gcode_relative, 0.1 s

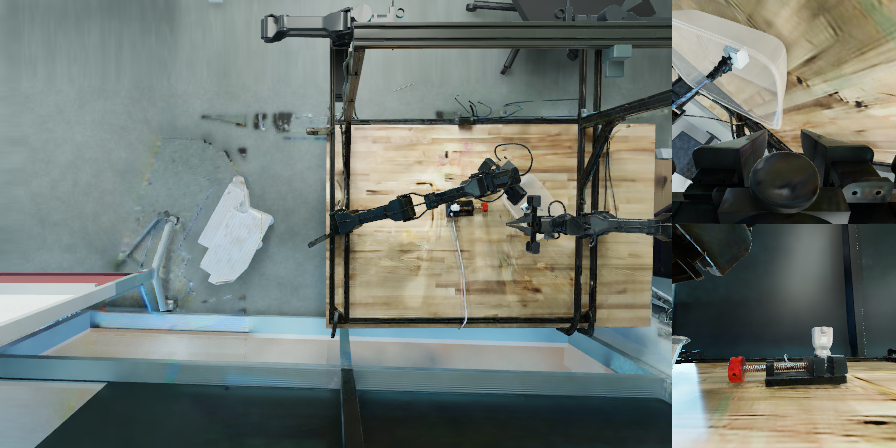R 605 150 95, 70 8 -71, -56 67 -48, 36. Camera -13 84 2009, 0 -5 -100, 100 0 0

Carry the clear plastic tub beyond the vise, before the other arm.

G91 G1 X-2.3 Y0.6 Z1.0 A0.0 B0.0 C0.0 S36.2
